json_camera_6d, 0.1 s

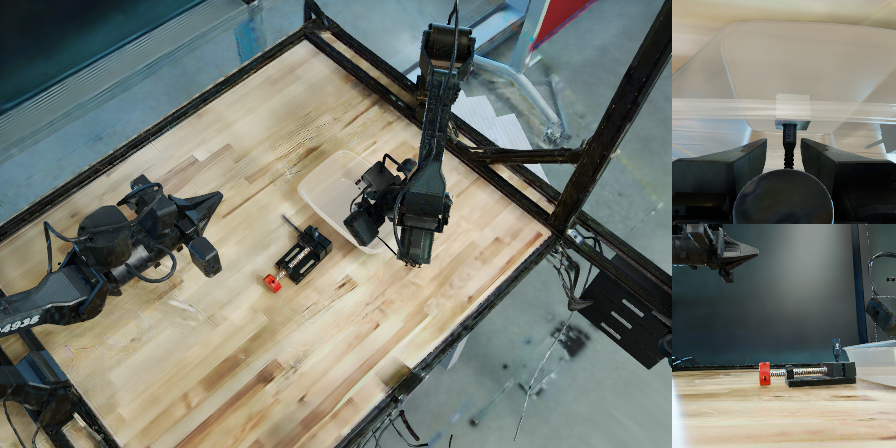R 56 -44 1283, -53 -6 85, -65 66 -37, 28. Camera 1125, 0 -51 -86
{"arm": {"position": [0.056, -0.044, 1.283], "rotation": [0.539, 0.748, 0.387, -0.654, 0.661, -0.367], "gripper": 0.028}}

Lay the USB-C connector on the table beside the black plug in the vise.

{"arm": {"position": [0.053, -0.044, 1.289], "rotation": [0.539, 0.747, 0.388, -0.654, 0.662, -0.366], "gripper": 0.000}}
